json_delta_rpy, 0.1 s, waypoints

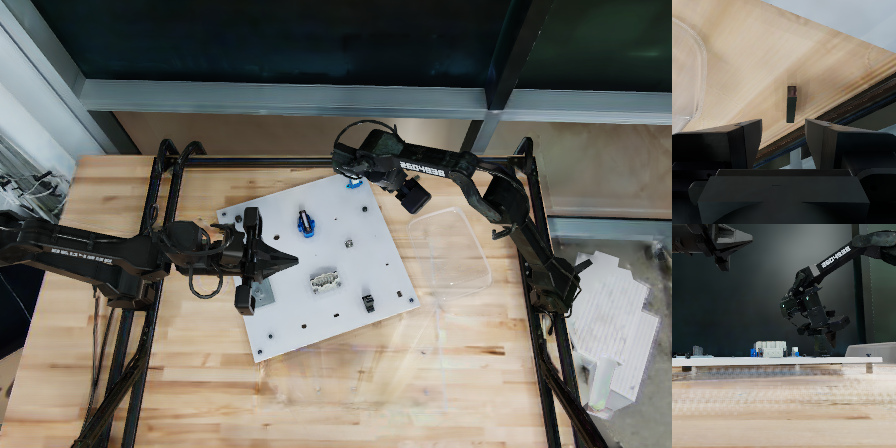R 311 -273 68, -40 -33 -85, 65 -76 -1, 35. Camera 451 293 1053, 2 -42 -91, -100 -1 -1

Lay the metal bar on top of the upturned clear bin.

{"arm": {"position": {"x": -3.6, "y": -16.0, "z": -0.9}, "rotation": {"roll": 0.6, "pitch": -1.6, "yaw": -1.6}, "grip": 0.45}}
